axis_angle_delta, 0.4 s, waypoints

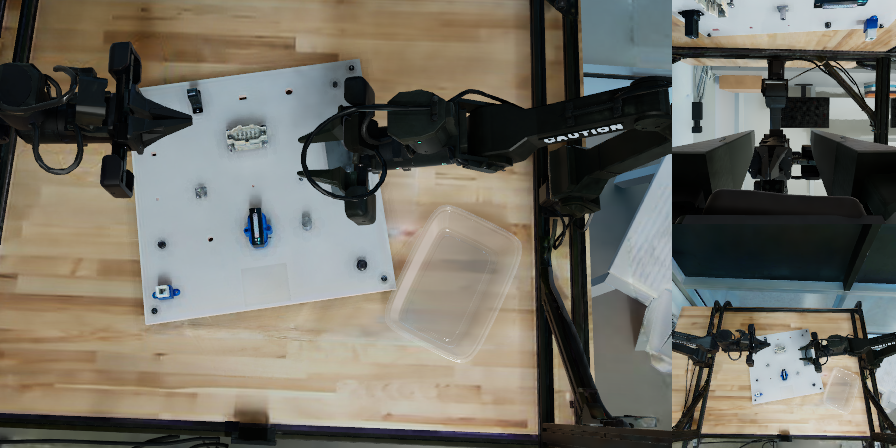R 390 5 208, 95 2 -32, -2 100 -1, 42. Camera 342 327 1142, 1 -24 -97, -100 -2 0

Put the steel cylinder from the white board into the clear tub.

position: -2.8 4.7 -11.9; rotation: -0.05 0.96 0.26 24.4; gripper: 4.1
